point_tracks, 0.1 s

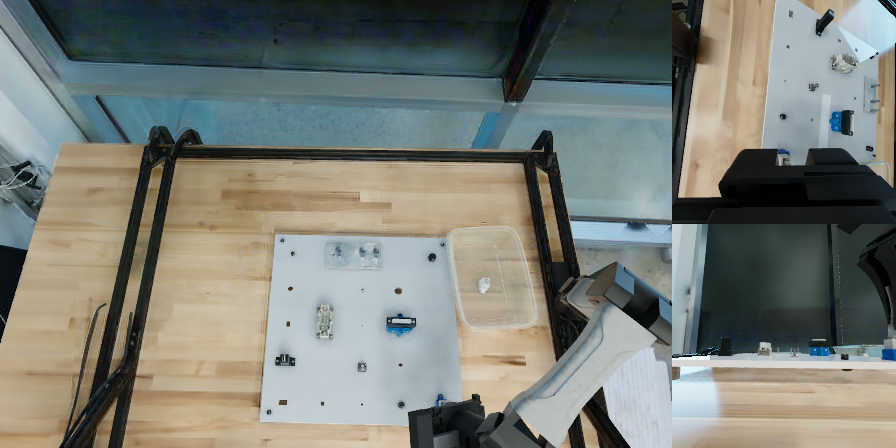R 206 327 868, -37 8 93, -7 -100 6, 7. Camera 1009, 1 -42 -91
0: (497.4, 428.8, 0.757)
1: (452.3, 415.3, 0.867)
2: (451.1, 400.2, 0.869)

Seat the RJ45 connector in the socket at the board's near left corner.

0: (496.5, 431.5, 0.758)
1: (451.6, 415.8, 0.869)
2: (450.7, 404.4, 0.870)
